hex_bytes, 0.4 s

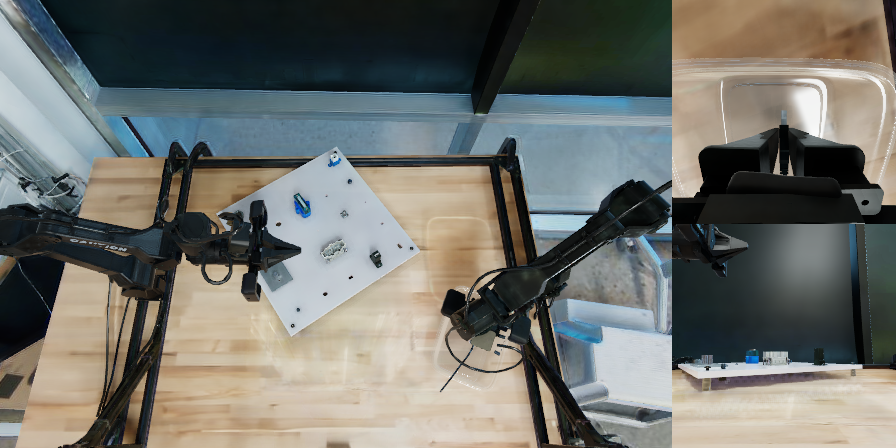R 320 1021 212, -1 100 -8, 92 -2 -39, 7. Camera 1046, -1 91 42, 100 1 0

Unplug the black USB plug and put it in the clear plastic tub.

7F97FE82A800800800FFF
